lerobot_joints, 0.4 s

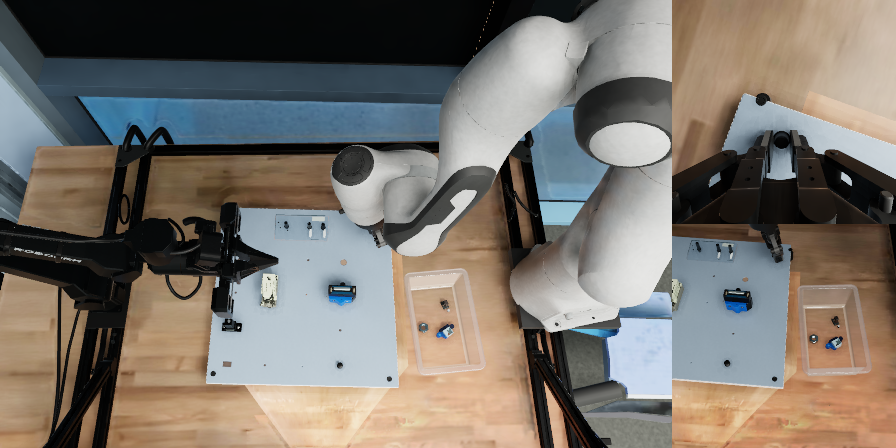R joints -25 12 6 -152 -20 153 115, 352 -126 54, -19 -7 -98, -34 94 0, 15. Camera 449 299 1080, -1 -39 -92, -100 0 1
{"j1.pos": -25.1, "j2.pos": 12.1, "j3.pos": 6.3, "j4.pos": -152.0, "j5.pos": -20.0, "j6.pos": 153.1, "j7.pos": 115.1, "grip.pos": 18}

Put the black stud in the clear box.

{"j1.pos": -24.1, "j2.pos": 3.2, "j3.pos": 8.9, "j4.pos": -156.6, "j5.pos": -14.8, "j6.pos": 149.0, "j7.pos": 113.4, "grip.pos": 0}
